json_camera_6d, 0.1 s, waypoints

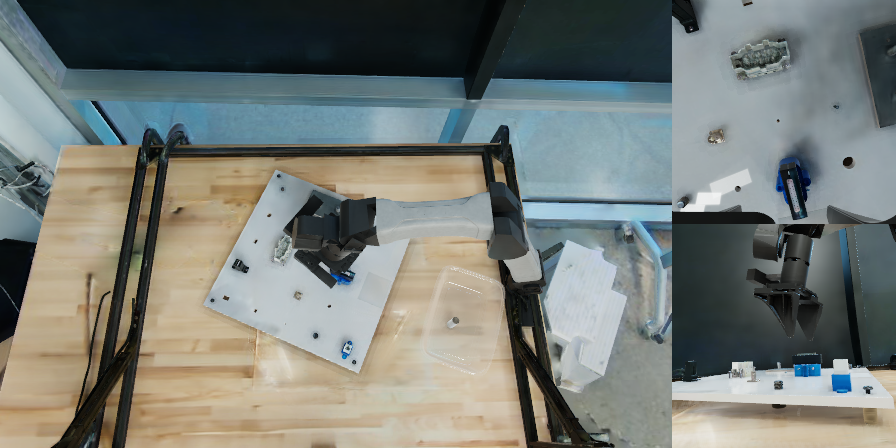R 8 96 1000, -24 24 94, 60 -72 34, 74. Camera 1071, 1 -39 -92
{"arm": {"position": [0.008, 0.096, 1.000], "rotation": [-0.759, -0.650, -0.027, 0.605, -0.720, 0.339], "gripper": 0.074}}

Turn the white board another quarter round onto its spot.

{"arm": {"position": [0.014, 0.096, 1.010], "rotation": [-0.325, -0.938, 0.121, 0.940, -0.306, 0.150], "gripper": 0.074}}
